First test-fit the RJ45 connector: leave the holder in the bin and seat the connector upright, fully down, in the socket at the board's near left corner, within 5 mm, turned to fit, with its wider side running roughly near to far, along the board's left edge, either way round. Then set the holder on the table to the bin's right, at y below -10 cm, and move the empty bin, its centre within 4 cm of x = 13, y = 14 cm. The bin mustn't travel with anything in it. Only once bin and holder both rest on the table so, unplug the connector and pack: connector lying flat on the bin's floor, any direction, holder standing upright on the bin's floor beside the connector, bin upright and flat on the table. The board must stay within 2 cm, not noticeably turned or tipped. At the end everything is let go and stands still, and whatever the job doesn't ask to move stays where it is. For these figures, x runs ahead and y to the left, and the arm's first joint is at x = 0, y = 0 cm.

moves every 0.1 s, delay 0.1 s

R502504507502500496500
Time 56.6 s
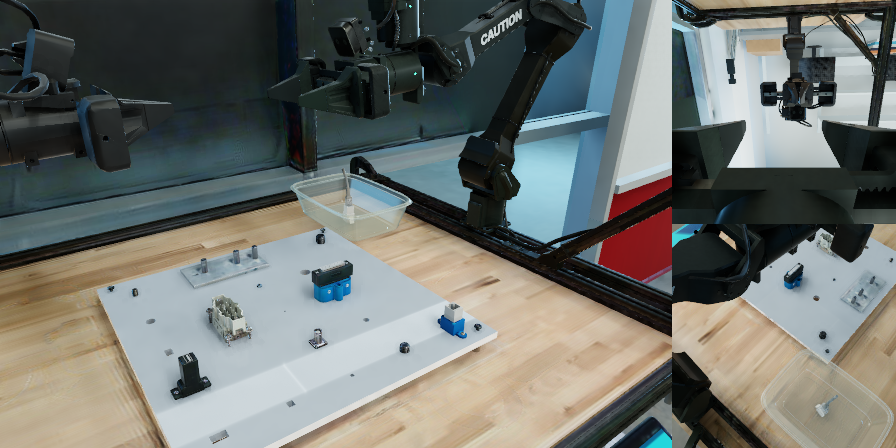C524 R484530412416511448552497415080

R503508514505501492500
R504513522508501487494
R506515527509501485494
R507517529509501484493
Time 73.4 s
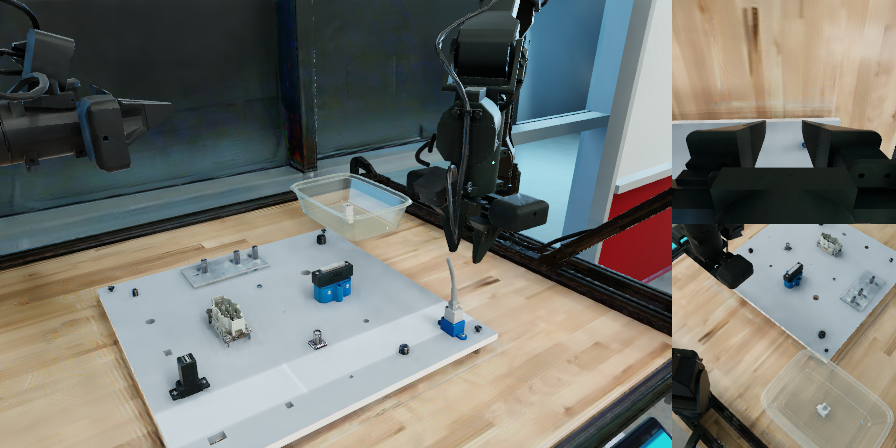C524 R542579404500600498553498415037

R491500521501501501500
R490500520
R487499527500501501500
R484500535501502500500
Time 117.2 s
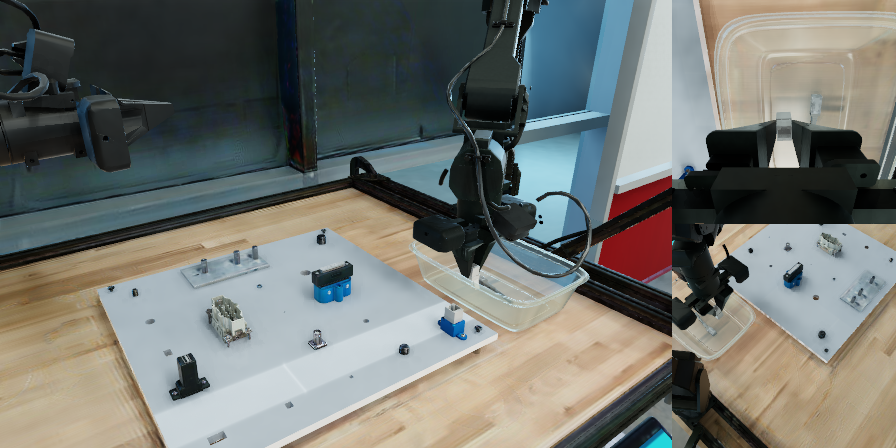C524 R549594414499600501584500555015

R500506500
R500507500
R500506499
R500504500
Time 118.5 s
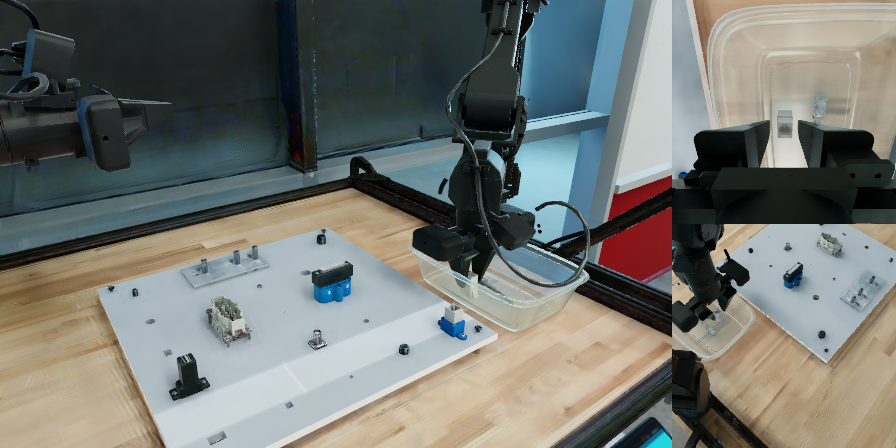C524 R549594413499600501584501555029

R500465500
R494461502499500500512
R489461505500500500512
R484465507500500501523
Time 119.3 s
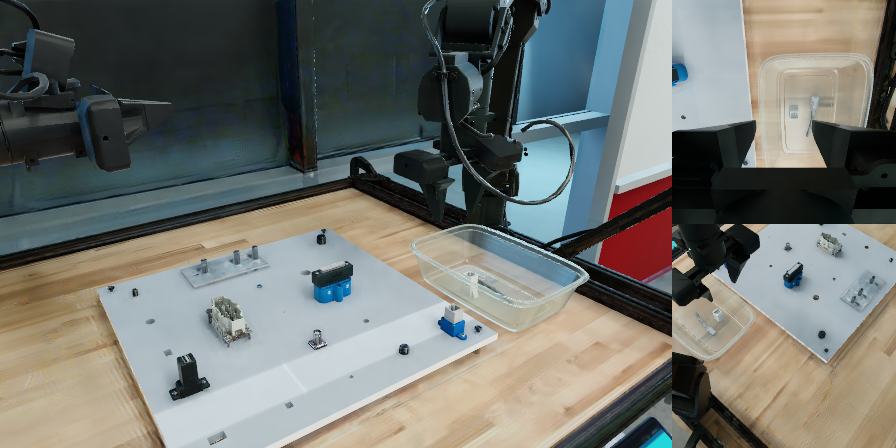C524 R541570417499600501584501554062

R498497501
R500500500
hold
hold
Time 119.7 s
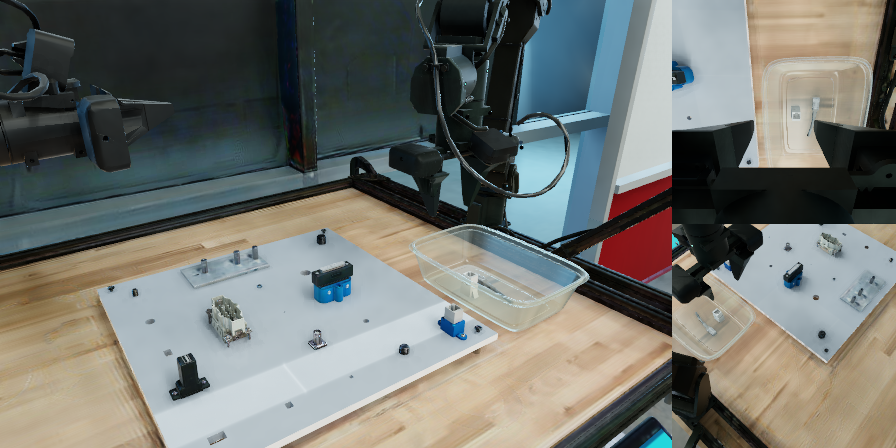C524 R540569417499600501584500554063

hold
hold
hold
hold
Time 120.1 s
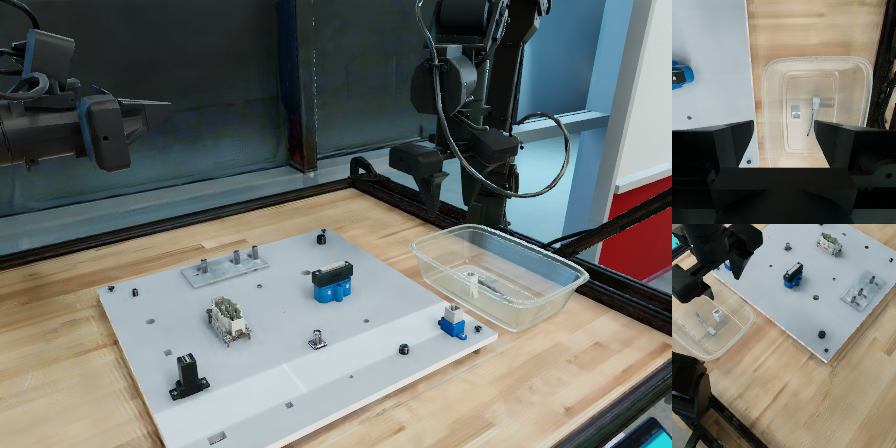C524 R540569417499600501584500554063

hold
hold
hold
hold
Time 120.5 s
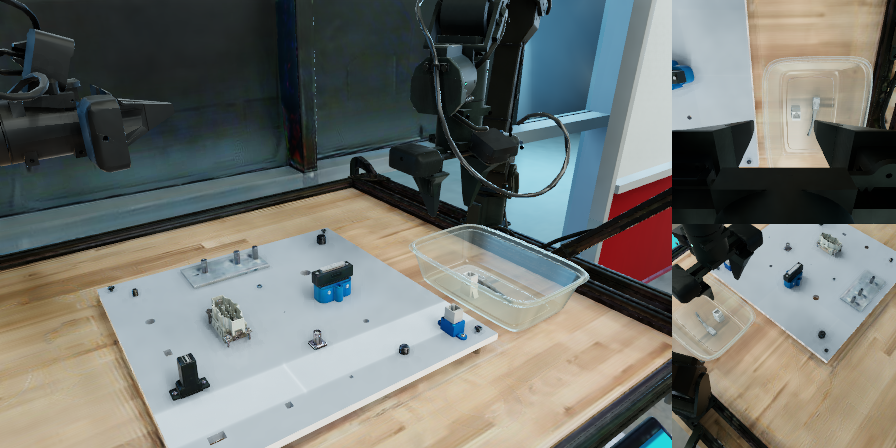C524 R540569417499600501584500554063

hold
hold
hold
hold
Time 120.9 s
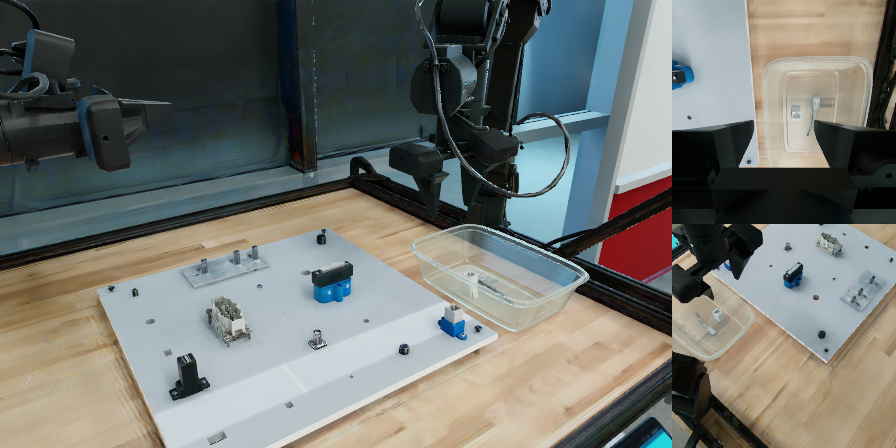C524 R540569417499600501584500554063

done
